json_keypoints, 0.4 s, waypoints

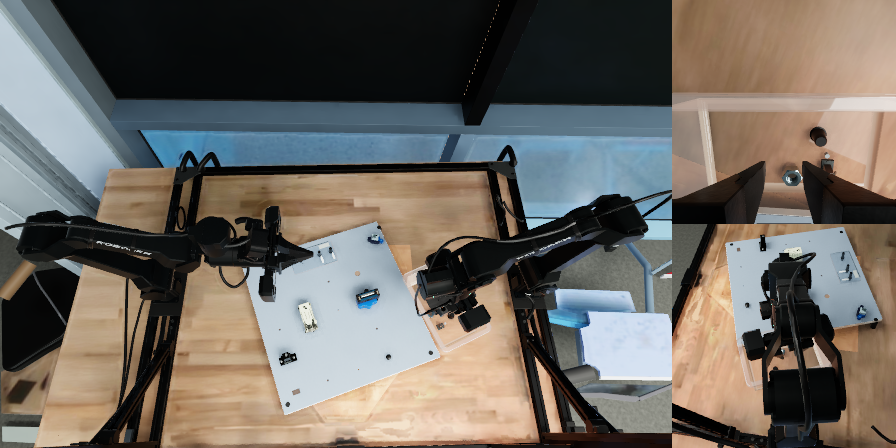R 208 41 68, 0 -2 -100, -41 91 -2, 26. Camera 482 327 1047, 0 -44 -90, -100 1 0
{"arm": {"points": [208.5, 43.2, 188.1, 217.3, 19.8, 68.5, 198.5, 62.0, 67.8]}}

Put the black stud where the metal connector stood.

{"arm": {"points": [193.0, 71.7, 147.3, 201.2, 48.4, 27.6, 182.9, 90.3, 27.0]}}
